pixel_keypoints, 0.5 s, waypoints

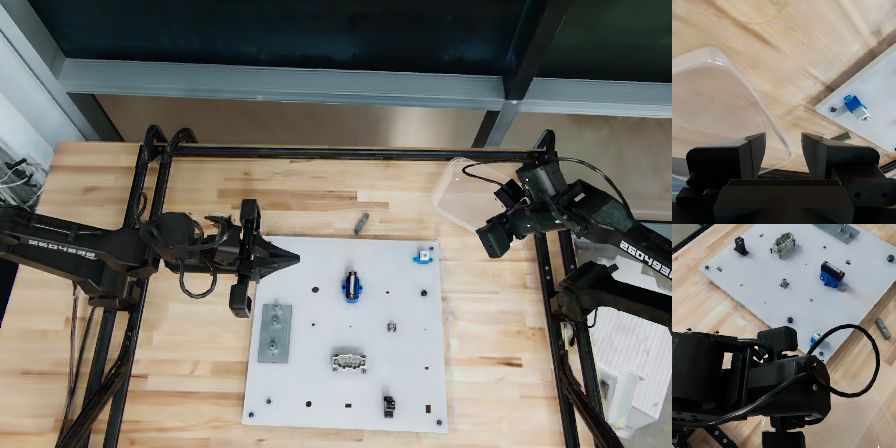R 308 7 1031, -51 14 85, -71 49 -50, 33. Camera 1034, 0 -42 -91

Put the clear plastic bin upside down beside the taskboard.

R707513503663493500649525507
